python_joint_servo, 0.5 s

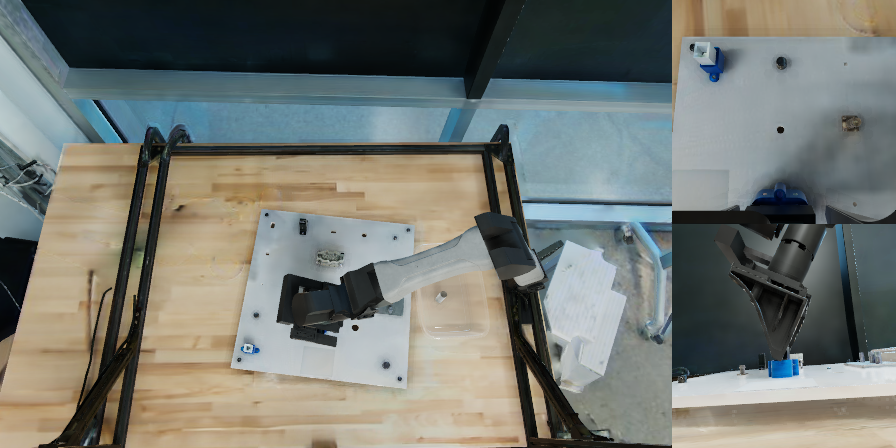R joints 14 121 97 -40 10 18, 467 100 64, 47 -6 -88, -12 -99 1, 74. Camera 454 310 1070, -2 -40 -92, -100 0 2
arm.servo_j([0.246, 2.116, 1.701, -0.692, 0.178, 0.318])
arm.gripper.move(0.074)

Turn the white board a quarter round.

arm.servo_j([0.247, 2.131, 1.678, -0.652, 0.176, 0.318])
